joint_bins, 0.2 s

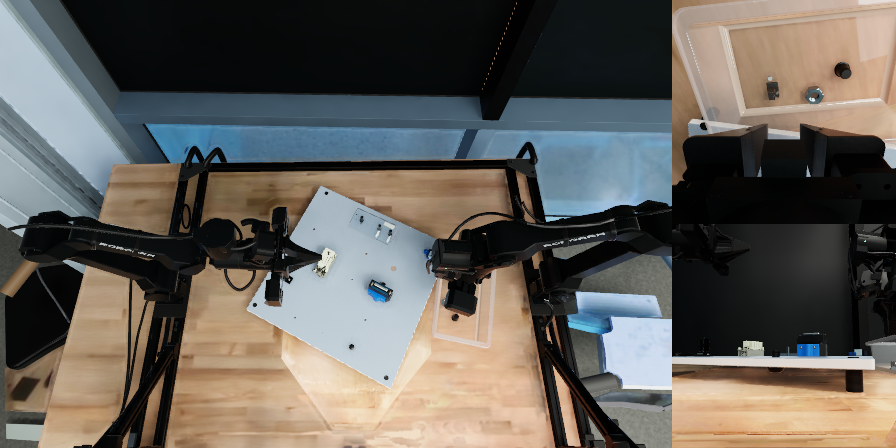R joints 0 75 47 -54 2 17, 226 -7 81, 14 -4 -99, 29 96 0, 27. Camera 480 311 1054, 2 -43 -90, -100 -1 -2

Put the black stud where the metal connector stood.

143 121 116 137 132 139 82
